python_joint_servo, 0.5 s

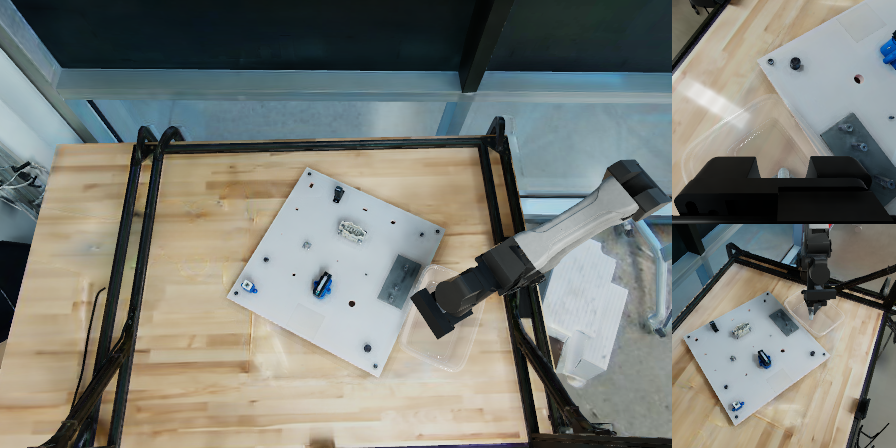R joints 25 63 34 -32 -1 -3, 204 97 51, 44 23 -87, 48 -88 1, 13. Camera 439 309 1046, -2 -40 -92, -100 3 0
arm.servo_j([0.444, 1.100, 0.600, -0.554, -0.014, -0.053])
arm.gripper.move(0.013)

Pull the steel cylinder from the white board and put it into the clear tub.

arm.servo_j([0.447, 1.114, 0.586, -0.561, -0.020, -0.047])
arm.gripper.move(0.000)
